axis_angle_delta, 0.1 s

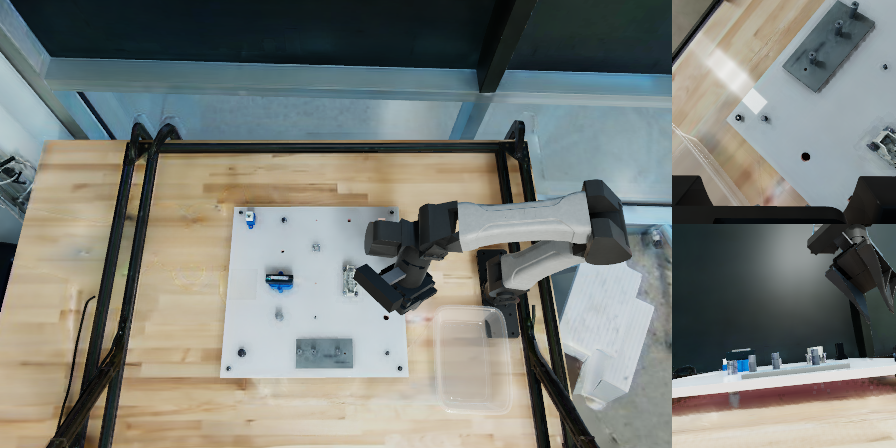R 213 40 114, 20 44 -88, 64 -73 -22, 39. Camera 367 293 1086, -1 -39 -92, -100 1 1

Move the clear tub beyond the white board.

position: -3.9 3.3 -1.0; rotation: 0.51 0.14 0.85 32.1; gripper: 3.8
